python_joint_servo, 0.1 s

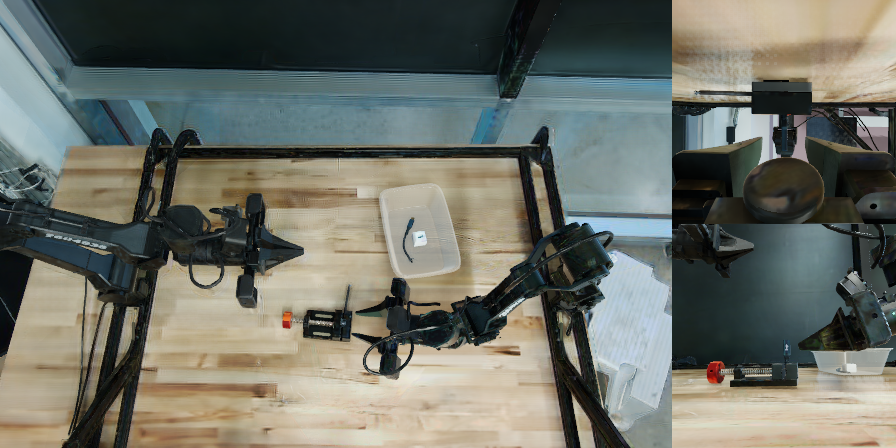R joints 21 114 33 61 29 9, 430 73 62, 94 -16 -31, 16 99 -1, 40. Camera 455 317 1042, 2 -43 -90, -100 -2 -2
arm.servo_j([0.359, 1.994, 0.570, 1.061, 0.501, 0.161])
arm.gripper.move(0.040)

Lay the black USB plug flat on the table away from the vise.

arm.servo_j([0.330, 2.022, 0.609, 1.057, 0.455, 0.149])
arm.gripper.move(0.039)
